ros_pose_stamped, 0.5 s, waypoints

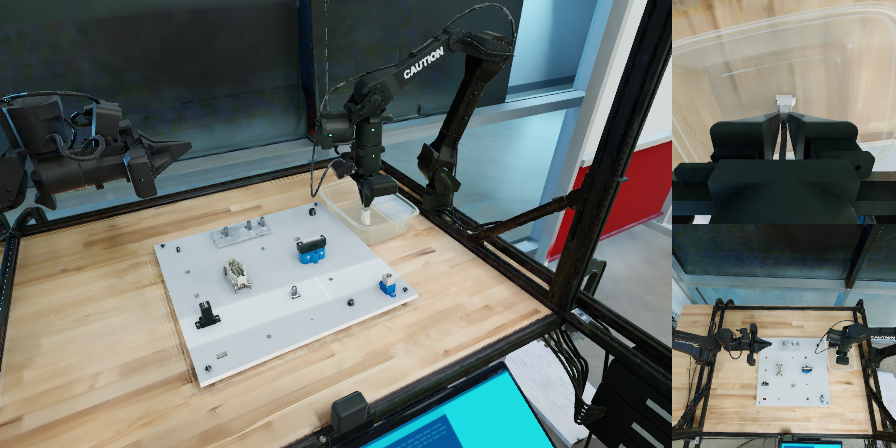R 170 -49 57, 1 1 -100, 14 99 1, 8. Camera 633 670 536, -40 -75 -53, -88 47 0
pose: {position: {x: 0.1696, y: -0.0493, z: 0.0574}, orientation: {x: 0.070, y: 0.998, z: 0.004, w: 0.003}}
gripper: {position: 0.0080}

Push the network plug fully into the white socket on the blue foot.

pose: {position: {x: 0.1816, y: -0.0201, z: 0.1138}, orientation: {x: 0.058, y: 0.998, z: 0.019, w: 0.015}}
gripper: {position: 0.0000}
